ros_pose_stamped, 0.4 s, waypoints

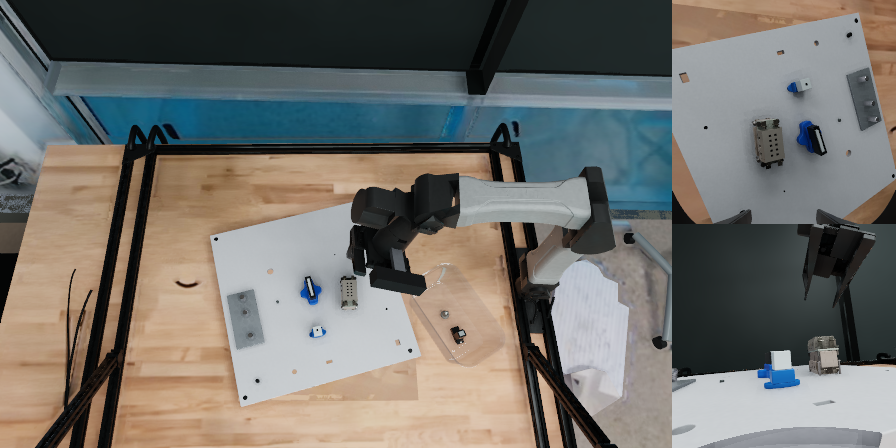R 382 -21 173, 37 27 -89, 93 -7 37, 56. Camera 452 307 1060, -2 -41 -91, -100 1 2
pose: {position: {x: 0.3820, y: -0.0206, z: 0.1732}, orientation: {x: 0.694, y: 0.680, z: 0.235, w: 0.033}}
gripper: {position: 0.0558}

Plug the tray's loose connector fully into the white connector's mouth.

finished: true
